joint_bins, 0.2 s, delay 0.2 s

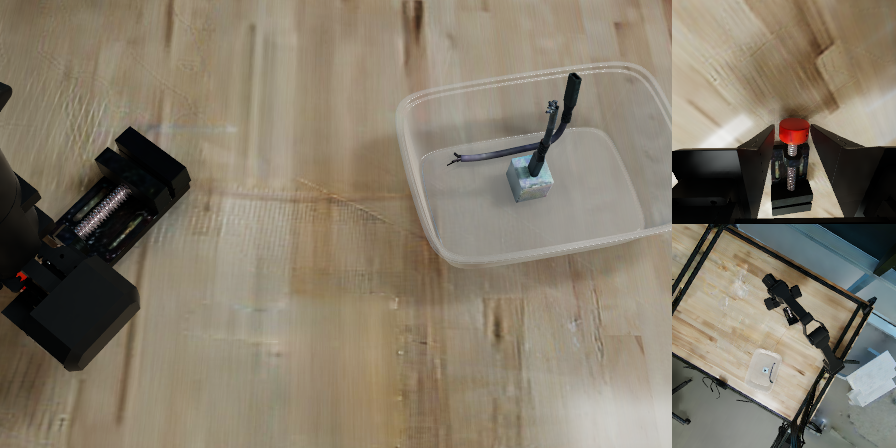R joints -22 130 104 -66 7 15, 390 -177 30, -7 -10 -99, -60 -79 12, 42. Camera 615 33 552, -46 1 -89, 0 100 2

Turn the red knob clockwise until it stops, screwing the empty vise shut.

116 125 120 136 98 115 125
